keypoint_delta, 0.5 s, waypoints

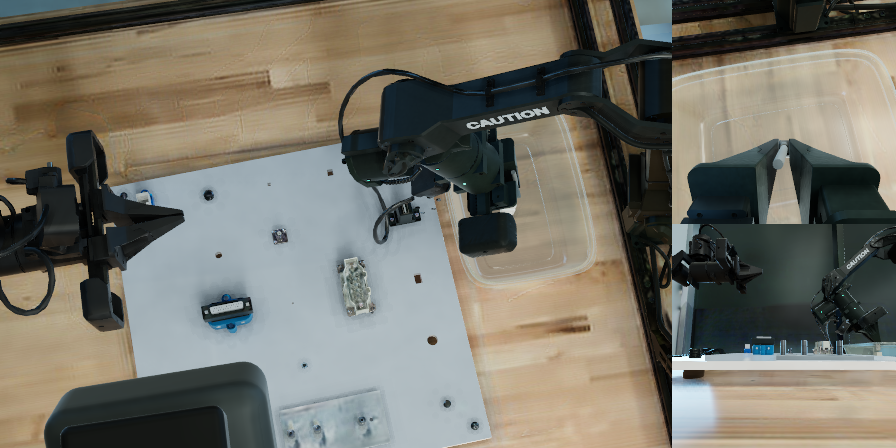R 207 1199 405, 56 83 -1, 0 0 -100, 8. Camera 1271, 0 96 29, 100 0 0

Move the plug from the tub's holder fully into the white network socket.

R517451499462520493462520510
